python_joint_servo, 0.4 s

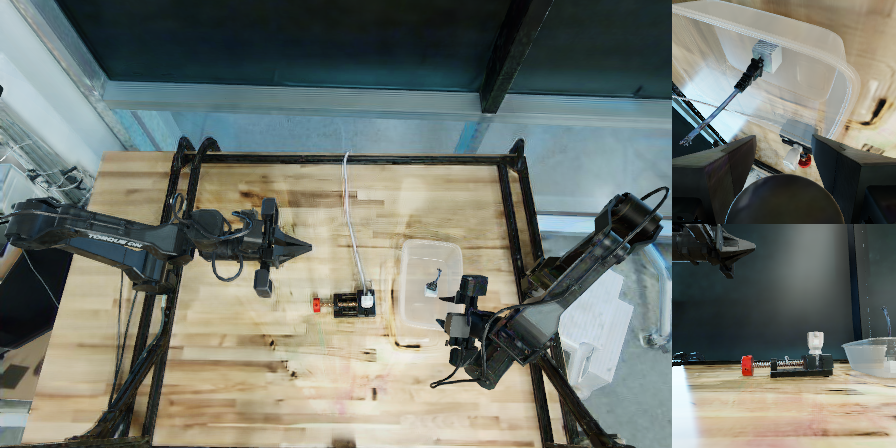R joints 46 82 46 -49 45 41, 249 81 105, 55 -44 -71, 11 88 -46, 45. Camera 477 303 1040, 1 -41 -91, -100 -2 0
arm.servo_j([0.794, 1.431, 0.808, -0.859, 0.779, 0.722])
arm.gripper.move(0.045)

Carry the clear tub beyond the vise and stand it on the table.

arm.servo_j([0.836, 1.581, 0.904, -0.853, 0.793, 0.755])
arm.gripper.move(0.046)
